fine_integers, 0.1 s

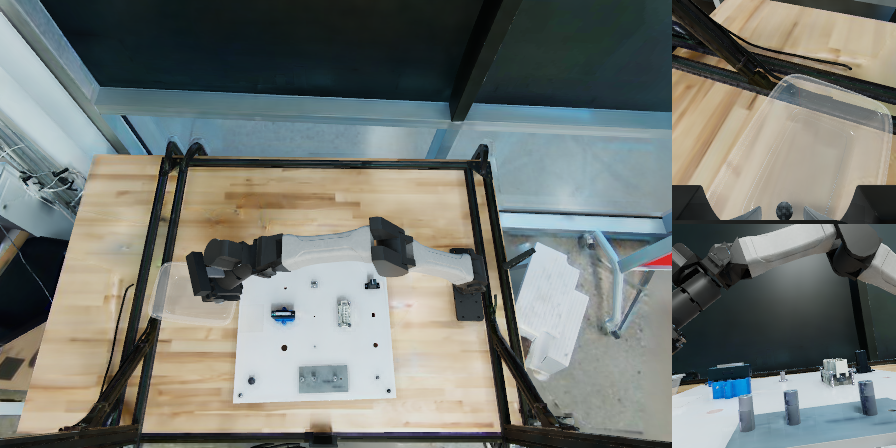R 642 47 73, 72 26 -64, 34 -94 -1, 36. Camera 378 291 1063, -3 -40 -91, -100 0 3
64223,4677,7320,-26800,-4614,-12448,3621

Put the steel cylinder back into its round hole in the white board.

62815,4069,10423,-26769,-4622,-12530,3587
